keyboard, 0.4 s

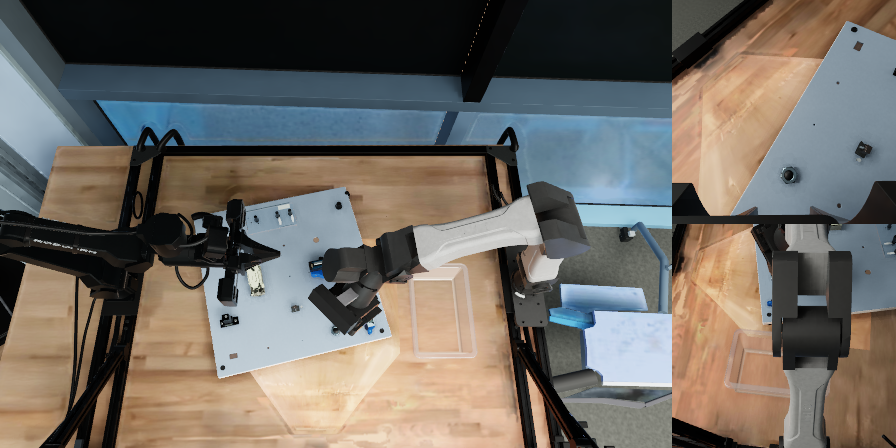R 40 964 206, -40 81 -43, -70 4 71, 45. Camera 1073, 1 92 39, 100 -1 0

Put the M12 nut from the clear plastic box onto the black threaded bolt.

> a1 f2 s1 x1
